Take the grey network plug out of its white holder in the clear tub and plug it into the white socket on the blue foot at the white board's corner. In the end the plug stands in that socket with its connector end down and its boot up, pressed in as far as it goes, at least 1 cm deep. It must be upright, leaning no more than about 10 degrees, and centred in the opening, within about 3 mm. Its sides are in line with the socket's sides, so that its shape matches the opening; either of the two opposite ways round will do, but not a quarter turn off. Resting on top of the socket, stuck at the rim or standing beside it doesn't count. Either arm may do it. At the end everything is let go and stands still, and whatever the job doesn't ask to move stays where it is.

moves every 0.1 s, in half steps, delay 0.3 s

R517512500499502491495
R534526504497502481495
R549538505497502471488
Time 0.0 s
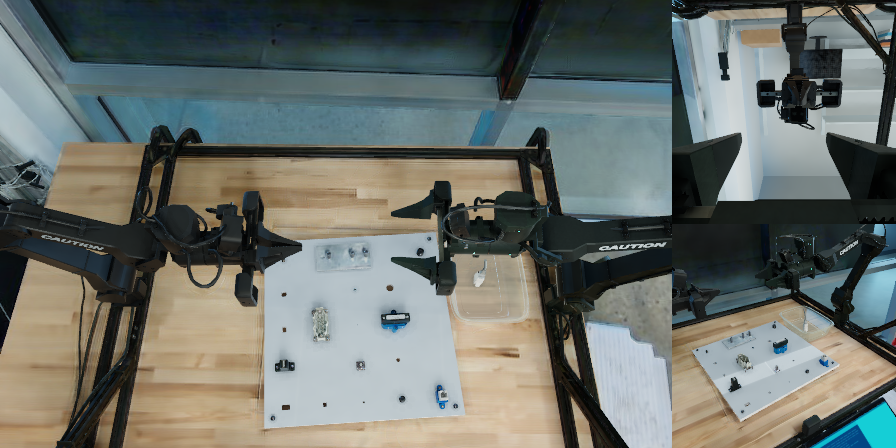C565 R524687332401509506494497400080

R558546507496504466490
R543532503498502475494
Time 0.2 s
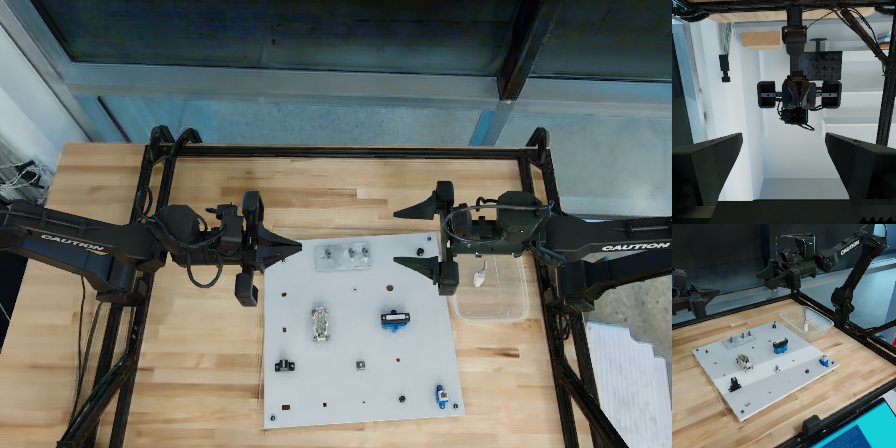C565 R526688332401512506493497400078

R544532504498504475490
R555536506497504471491
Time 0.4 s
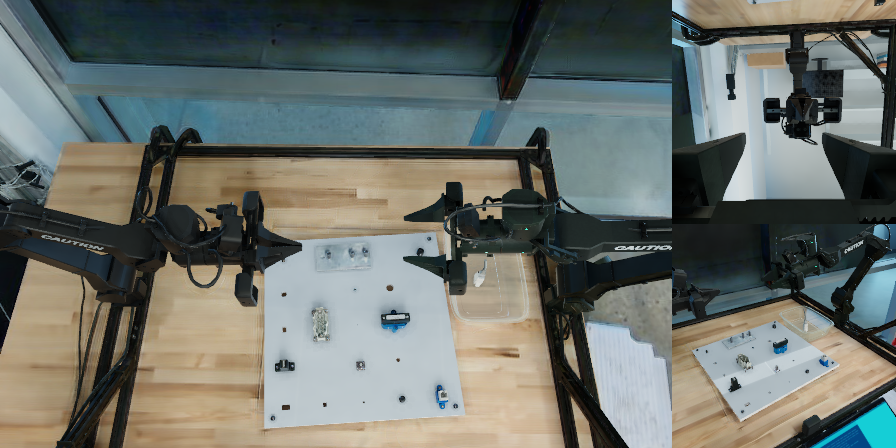C565 R531692332403523507492496400070

R547532505498504475495
R546530503498502475491
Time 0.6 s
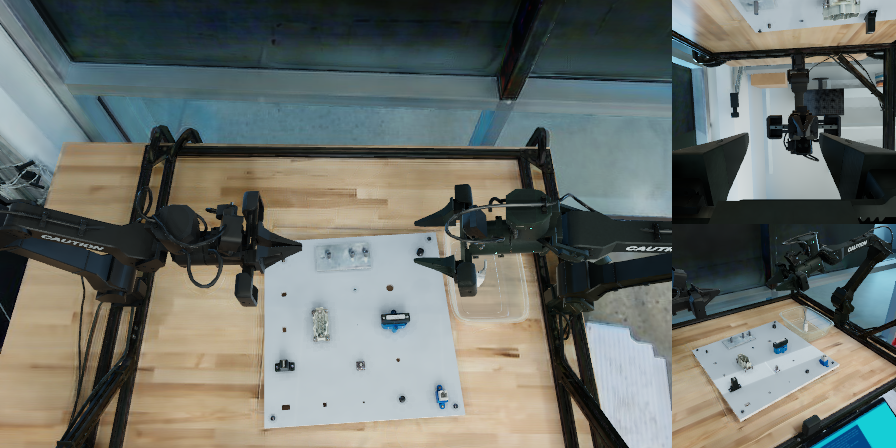C565 R536695333406532508491496401065

R553536503497502471491
R546530503496502476494
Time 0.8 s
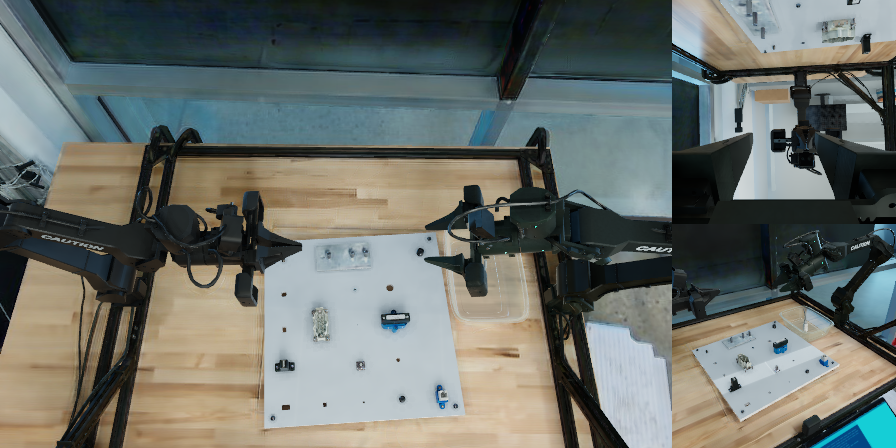C565 R541699333409542509489496401059

R546532503496504476490
R554536505497504471491
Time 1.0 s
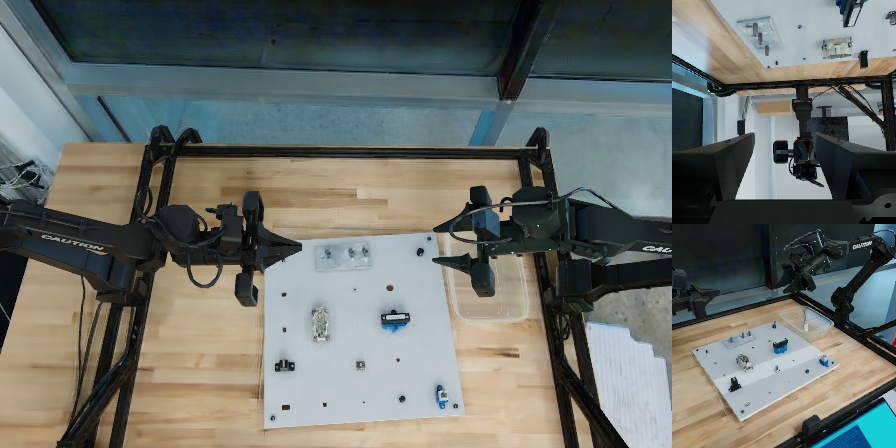C565 R546702333413549509488497401053

R547532505498502475495
R546532503498502475491
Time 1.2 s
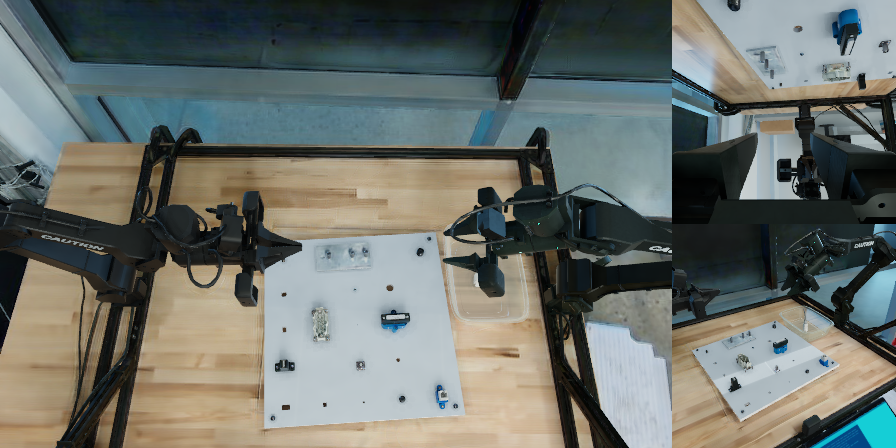C565 R551705334418557509486497401048

R553538503497504471491
R546532503498504475494
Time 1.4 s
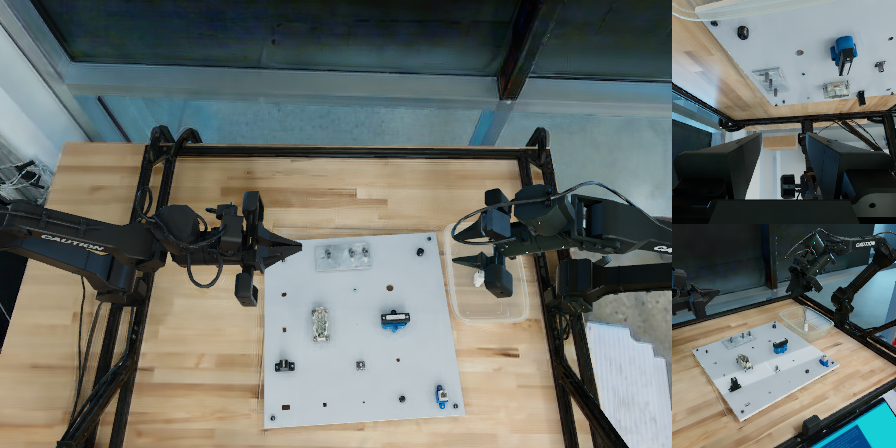C565 R556709334424565509485497401042

R544532504499502477500
R544530504499502477500
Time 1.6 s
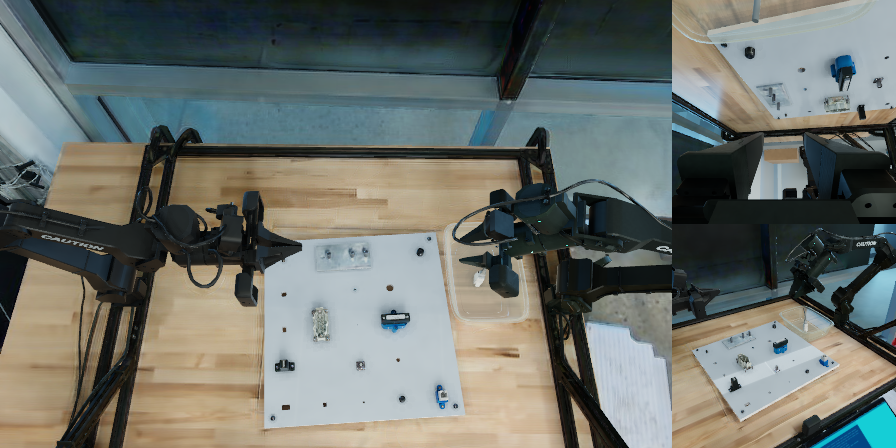C565 R561712334430571509484497401036

R544532504498504475500
R526518502497502485500
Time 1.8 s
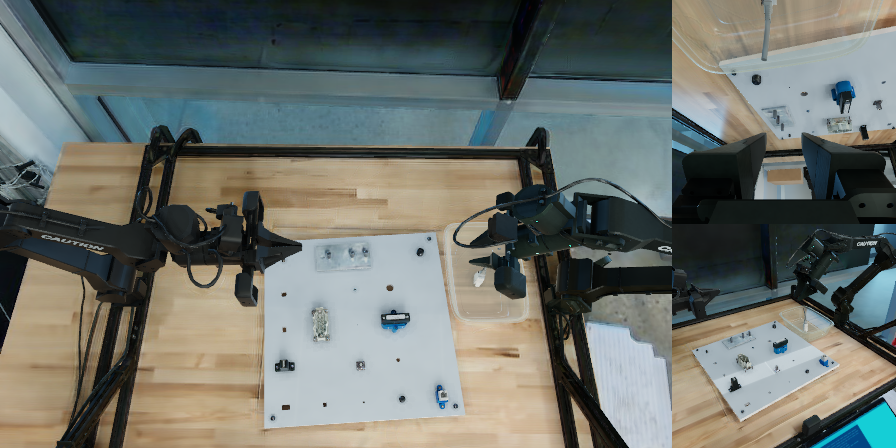C565 R565715335437577509482498402033

R518516502498502489500
R518518502498502489500
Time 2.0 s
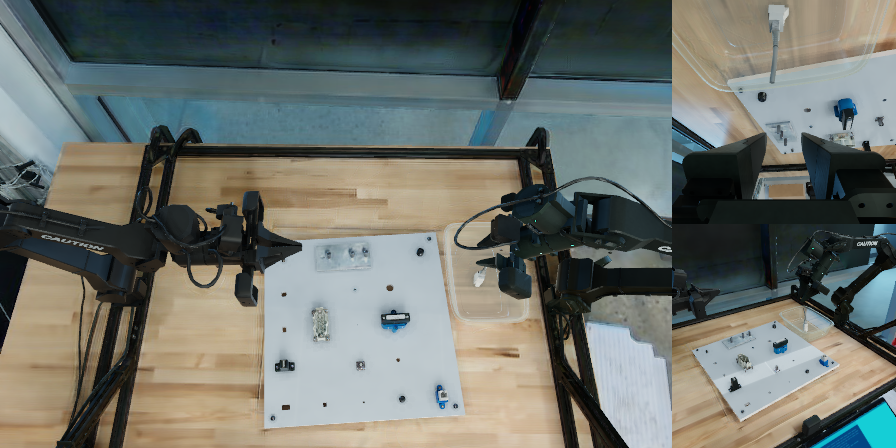C565 R570718335444582509482499402033

R520520501498502487500
R516516502500500490500
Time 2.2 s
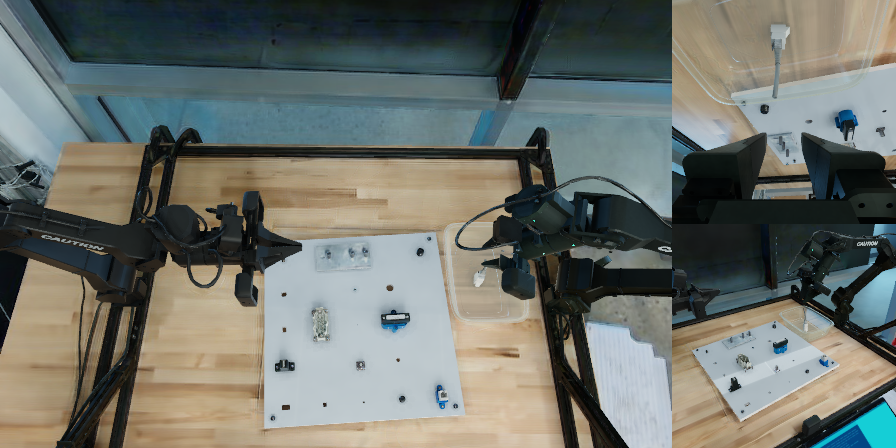C565 R572720335447584509481499402033

R513512501500500493500
R511510502498500494500
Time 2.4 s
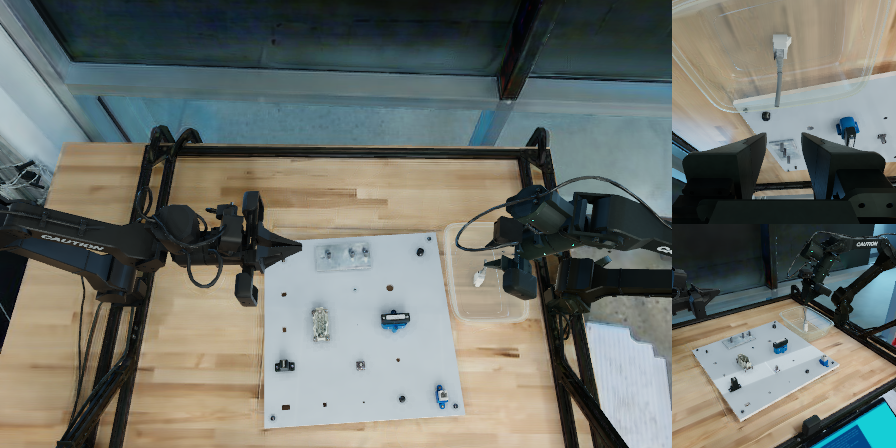C565 R574721335450586509480499402033

R510510500500502493500
R510510500500502493500
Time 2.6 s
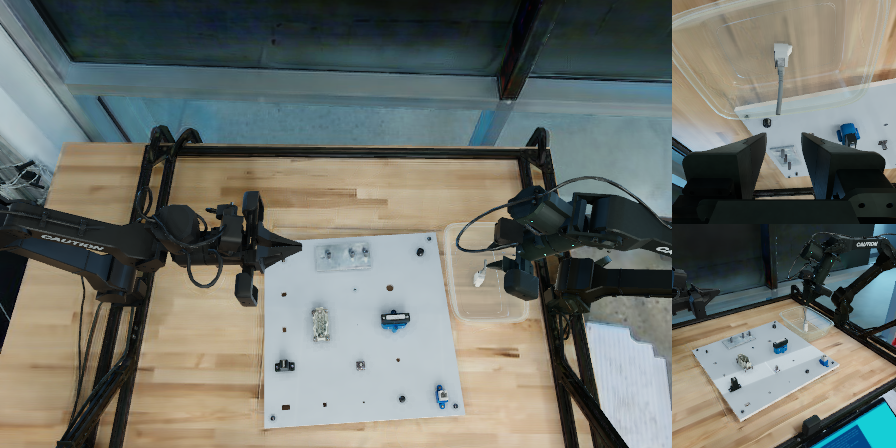C565 R576722335453588509480499402033

R510508500
R508508502499502496500
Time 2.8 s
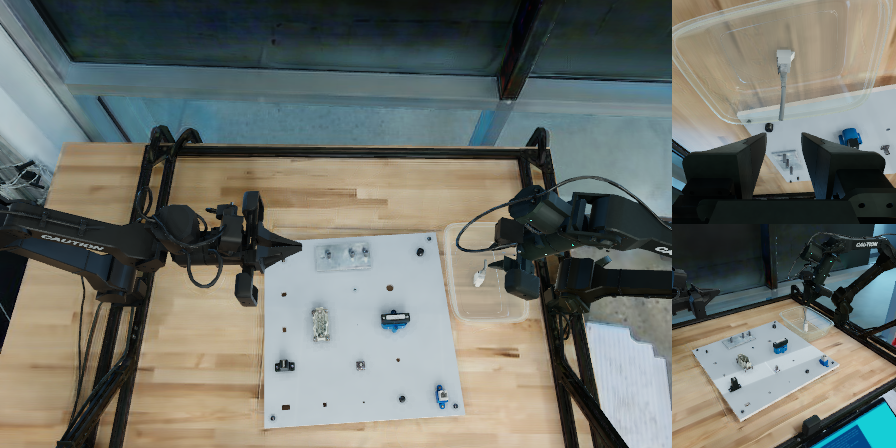C565 R577723336455589509480500402033

R504504499
hold
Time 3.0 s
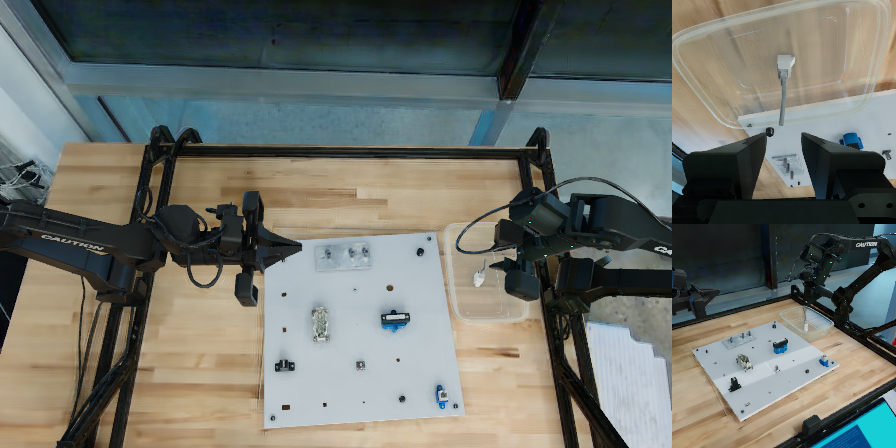C565 R578724336457590510479500402033

hold
hold
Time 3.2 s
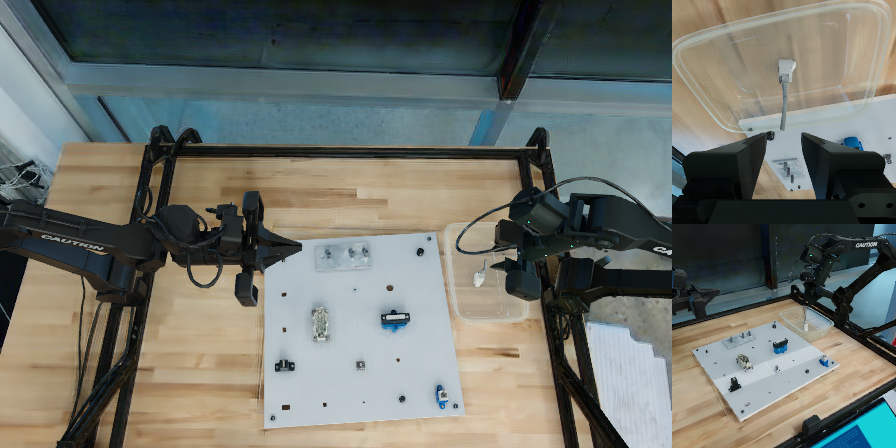C565 R578725336458590509480500402033

hold
R500522500
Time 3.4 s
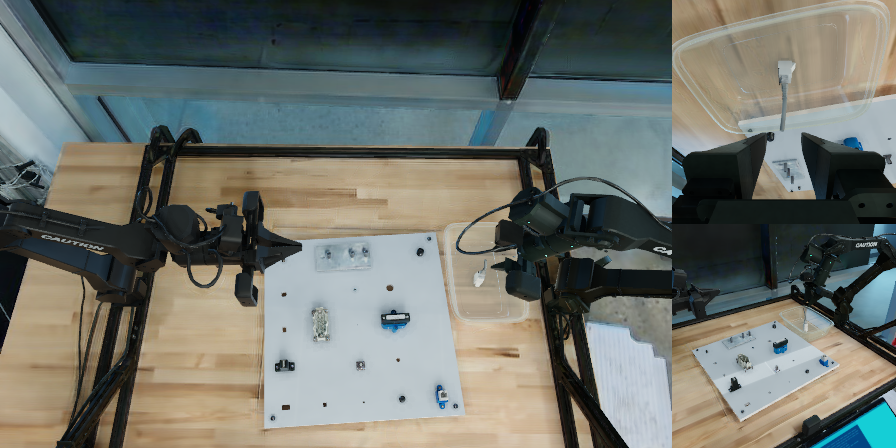C565 R578725336458590509480500402033

R497542499499498498500
R497556499
R496554501
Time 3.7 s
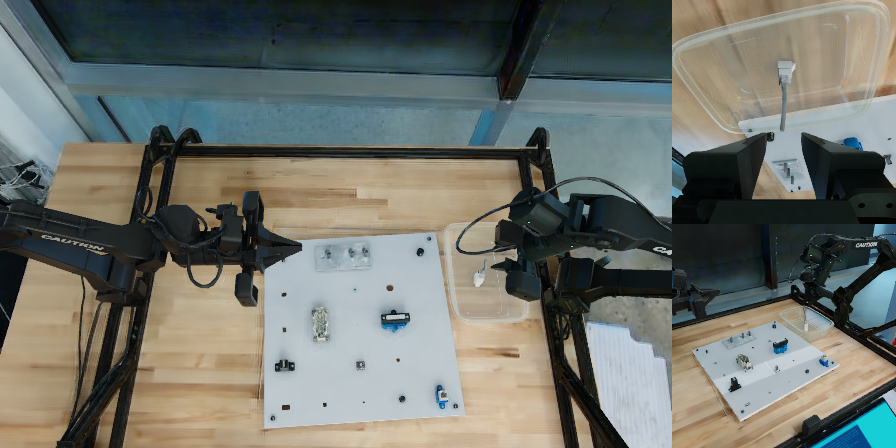C565 R579726336458590509480500402033

R498540501
R500532500
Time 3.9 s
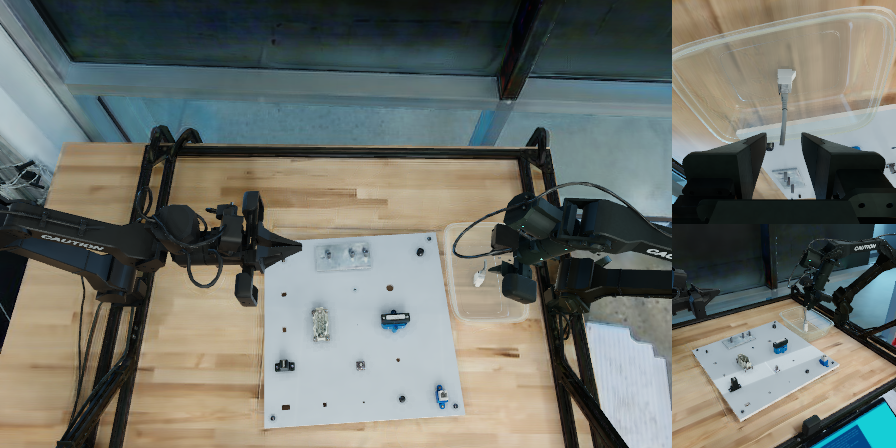C565 R578731336459591508480500402033

R500530500
R500526500
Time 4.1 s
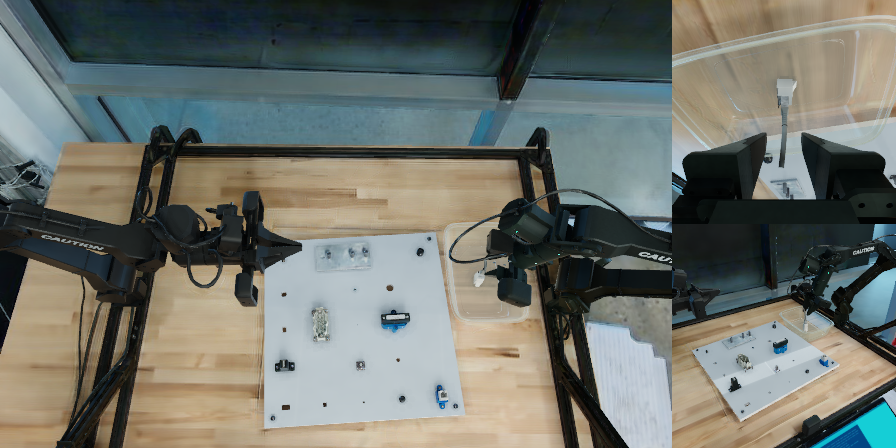C565 R578736336460591508480500402033

R500518500
R499518498
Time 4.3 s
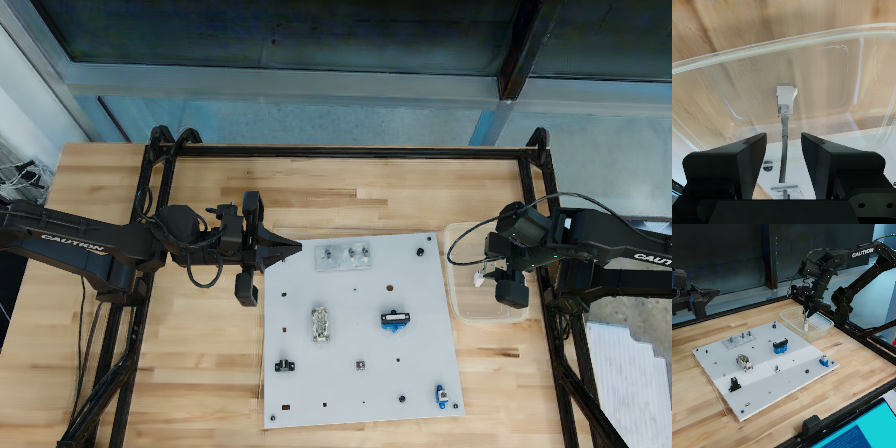C565 R578739336460591508480500402033

R500512500
R500508500
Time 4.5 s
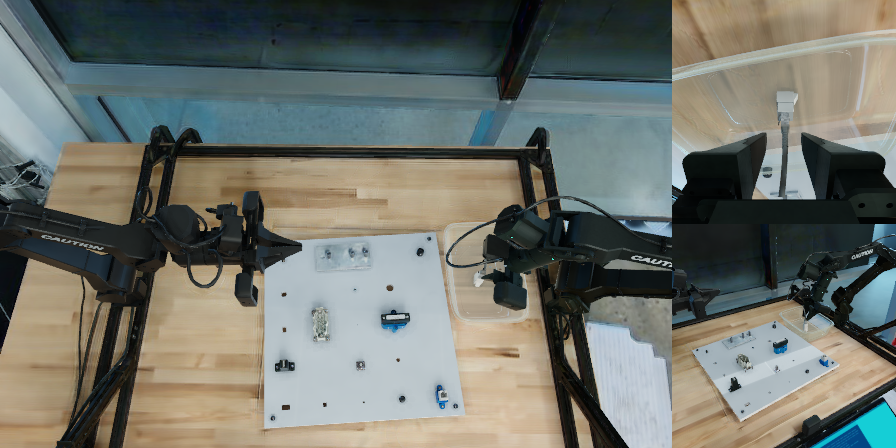C565 R578742336460591508480500402033

R500504500500500500468
R500500500500500500468
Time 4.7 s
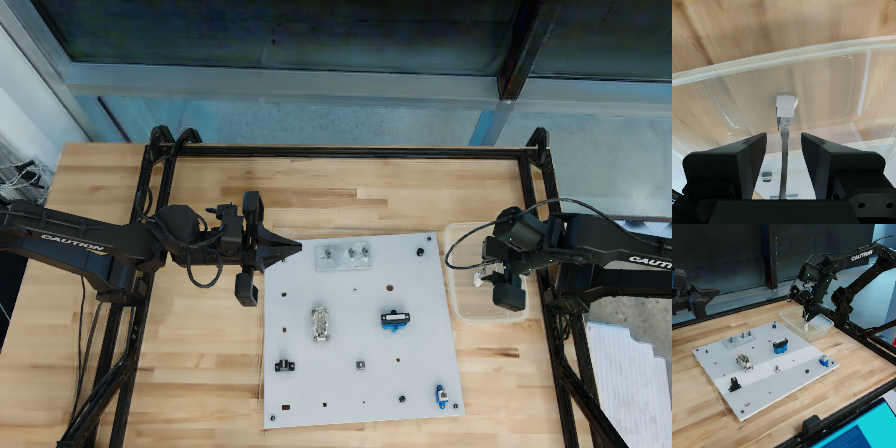C565 R578743336460591508480500402033

R500500500500500500481
R500500500500500500493
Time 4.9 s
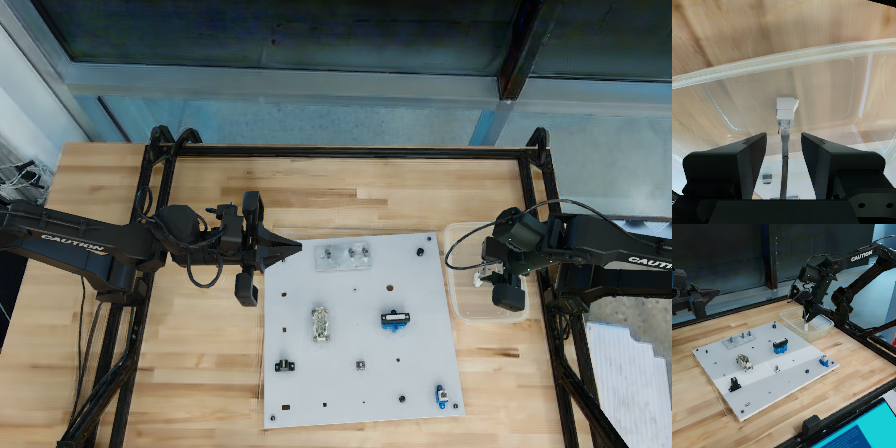C565 R578744336460591508480500402026

R500498500500500500493
R500500500500500500493
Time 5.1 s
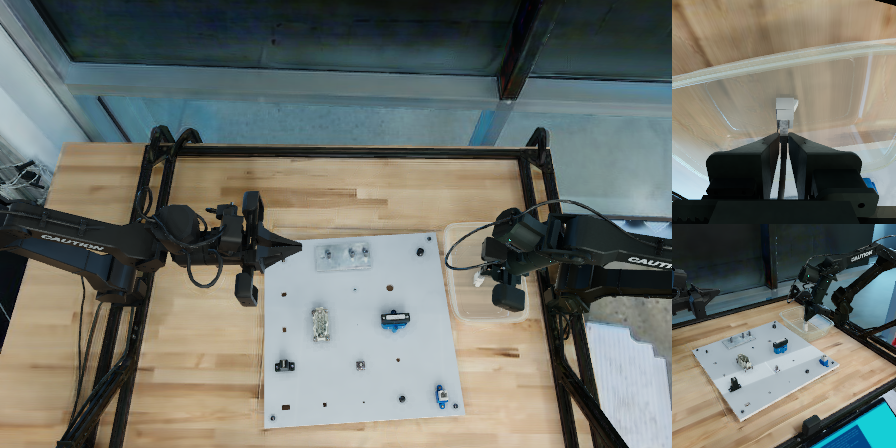C565 R578744336460591508480500402009

R500496500
R500492500
R498484501
R500482500
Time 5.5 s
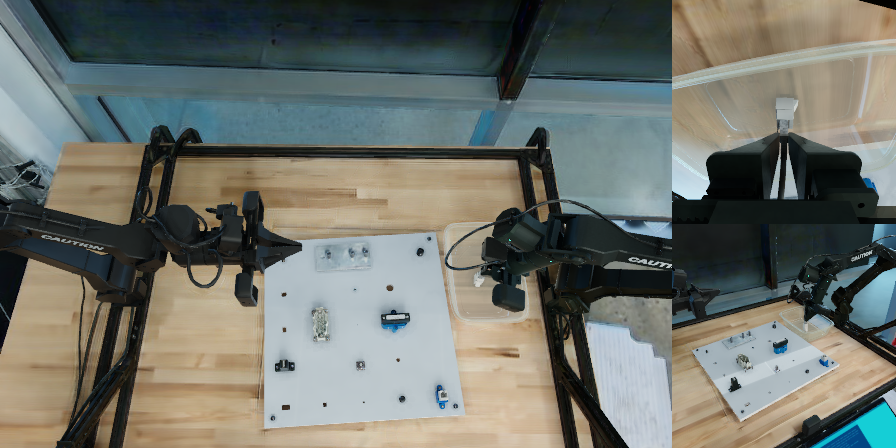C565 R578744336460591508480500402008

R499488498
R499496498
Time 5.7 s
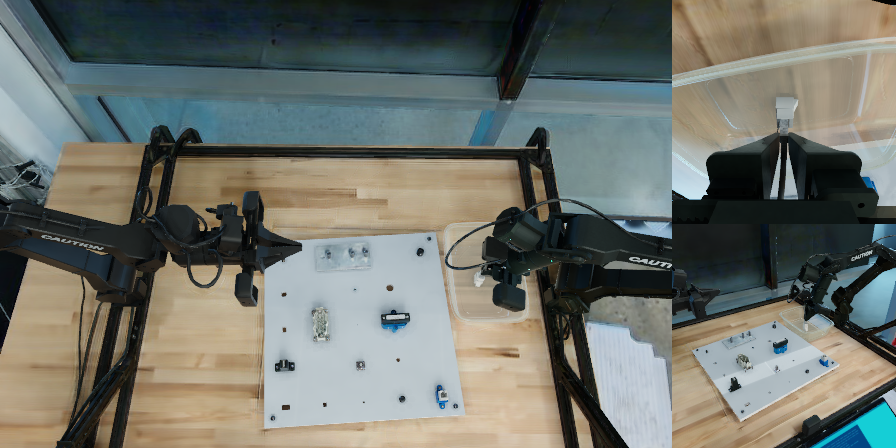C565 R578743336460591508480500402008

hold
hold
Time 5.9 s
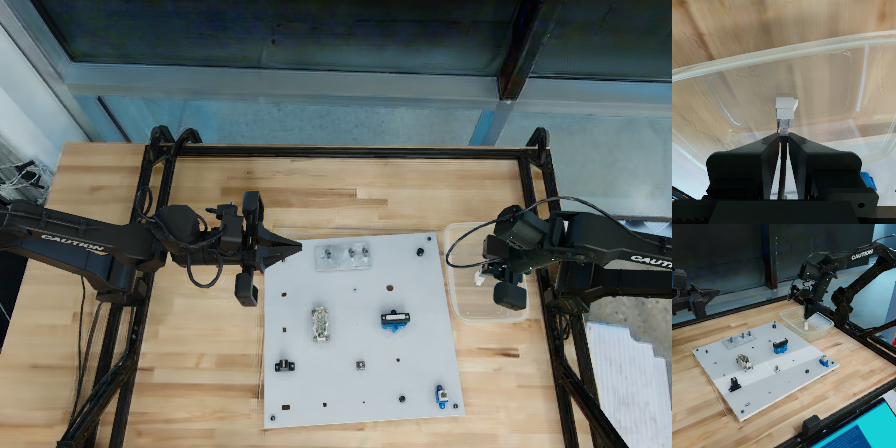C565 R578741336460591508480500402008

hold
R500506500
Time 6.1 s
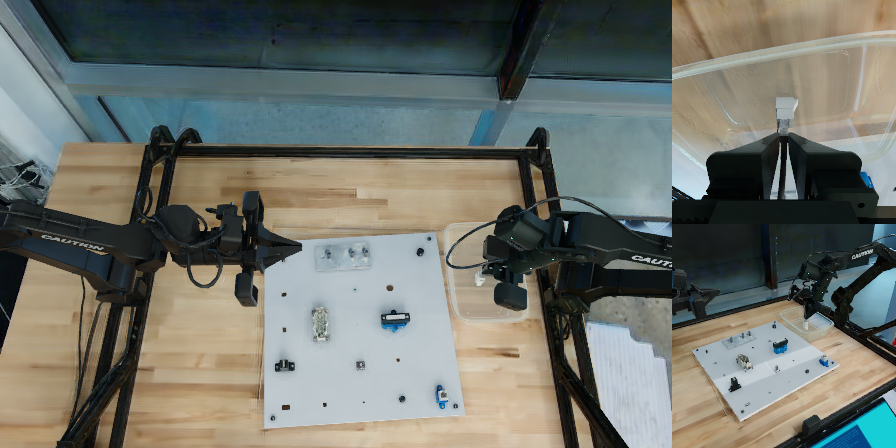C565 R578741335460591508481500402008

R500514500
R501518502
R500516500
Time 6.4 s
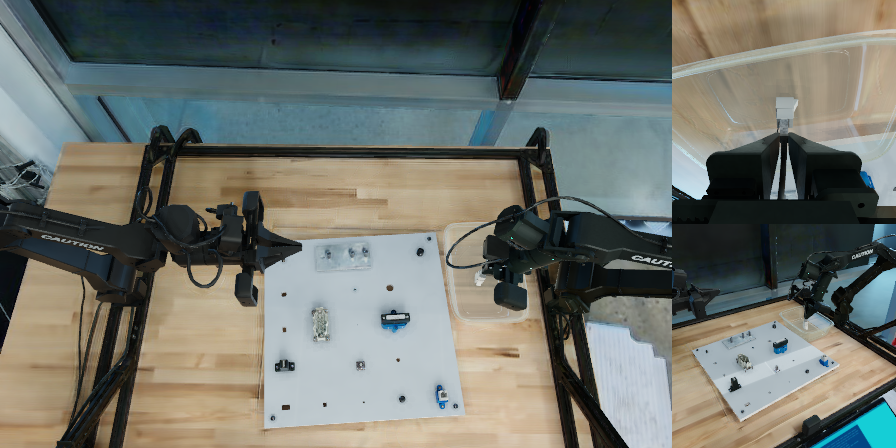C565 R578741335460591508481500402008

R500508500
R500498500
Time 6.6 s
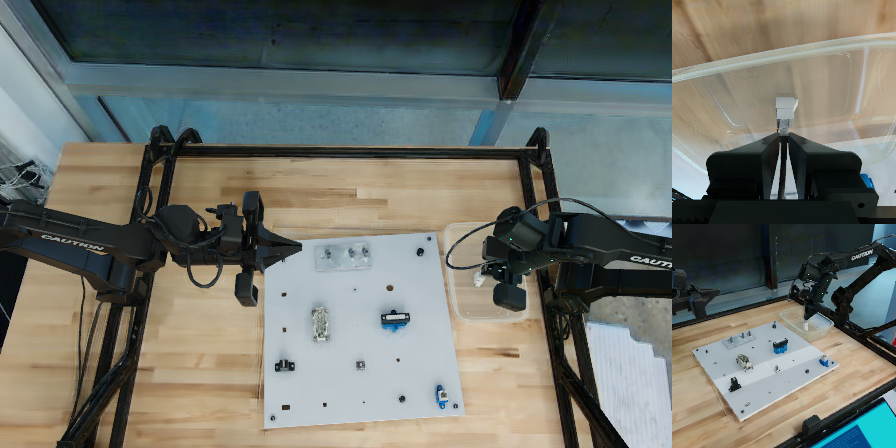C565 R578743335460591508480500402008

R502492499
R500490500
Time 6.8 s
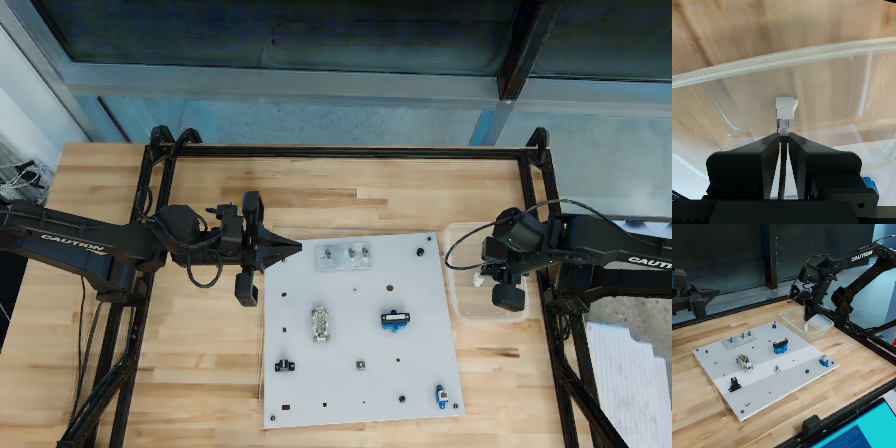C565 R578744336460591508480500402008

R500488500
R500482500
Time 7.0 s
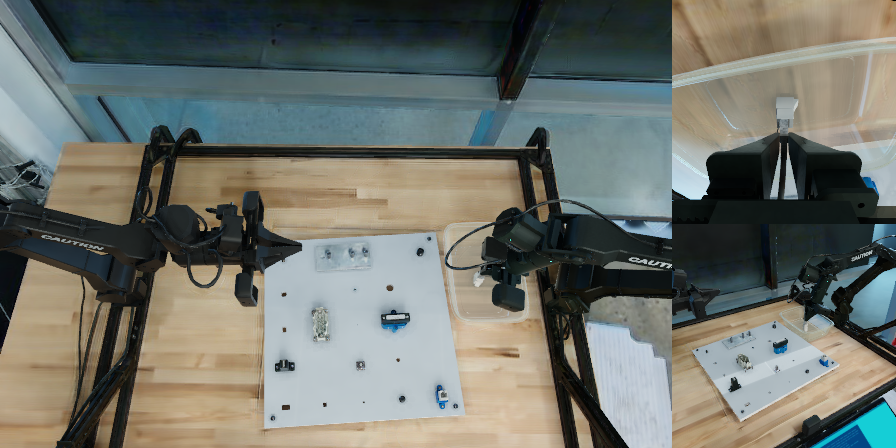C565 R578744336460591508480500402008

R499488498
hold
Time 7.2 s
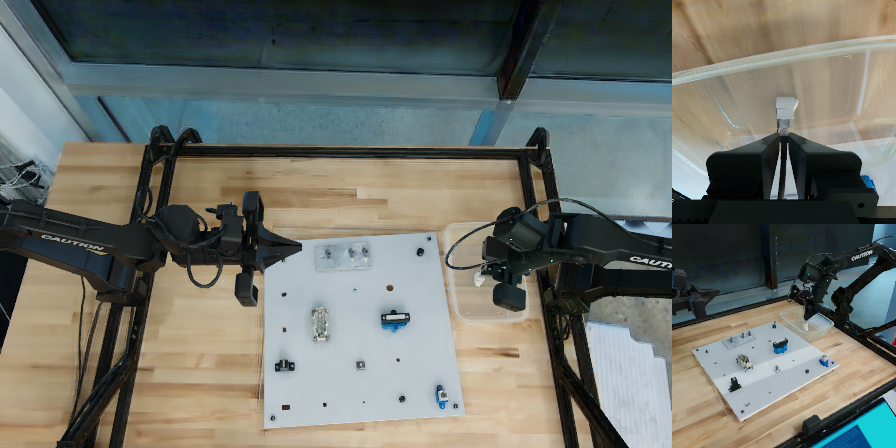C565 R578743336460591508480500402008

hold
hold
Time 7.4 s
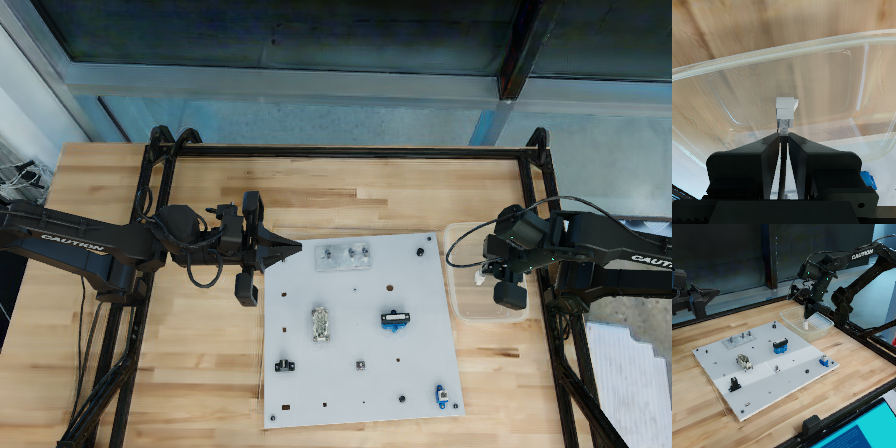C565 R578741336460591508480500402008

hold
R500510500
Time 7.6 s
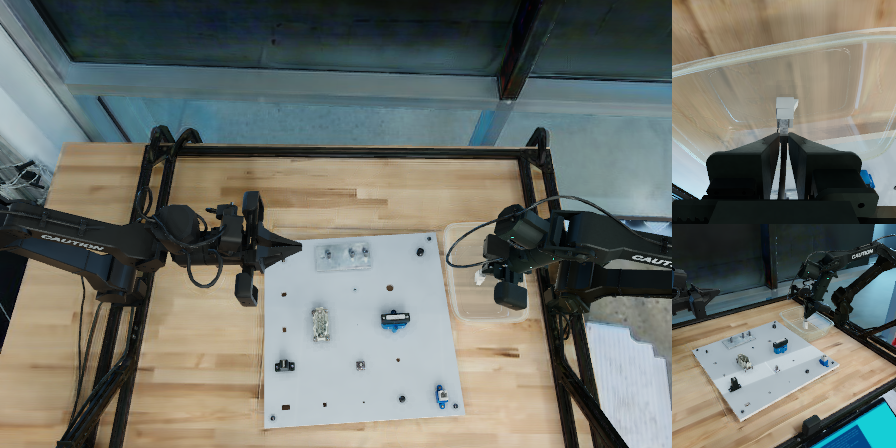C565 R578741336460591508480500402008

R500518500
R500518500
R500516500
R500508500
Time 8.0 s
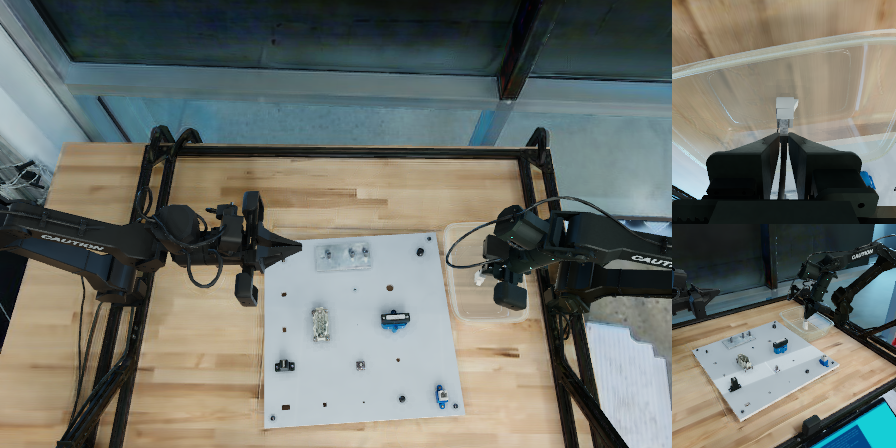C565 R578742336460591508480500402008

R500500500
R500498500500500500514
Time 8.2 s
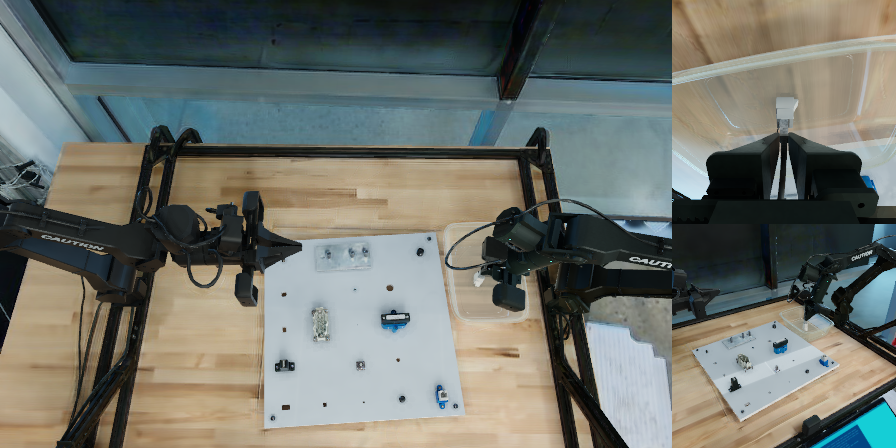C565 R578744336460591508480500402008

R500498500500500500511
R500500500500500500508
